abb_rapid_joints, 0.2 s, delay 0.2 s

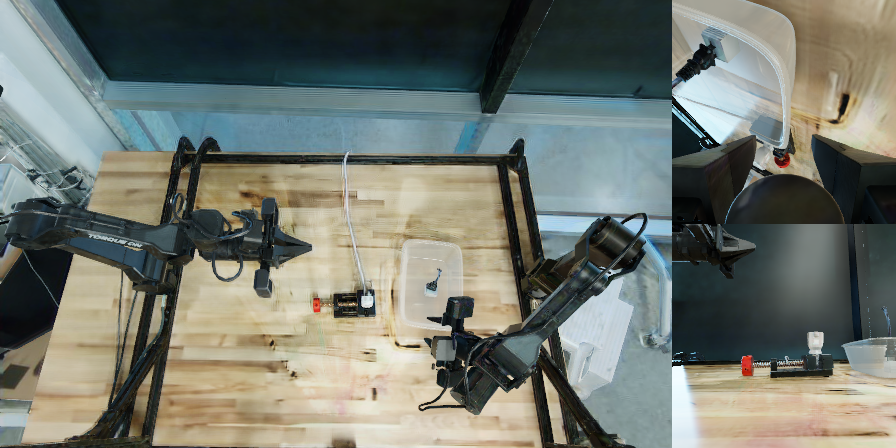R joints 48 96 52 -44 45 43, 273 119 77, 55 -45 -70, 10 87 -49, 45. Camera 477 303 1040, 1 -41 -91, -100 -2 0
MoveAbsJ [47.7,95.6,52.3,-44.2,45.4,43.2], vmax, fine, tool0;
g_MoveTo 44.8;

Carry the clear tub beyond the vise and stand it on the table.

MoveAbsJ [46.7,96.1,48.7,-39.4,45.3,41.8], vmax, fine, tool0;
g_MoveTo 37.4;
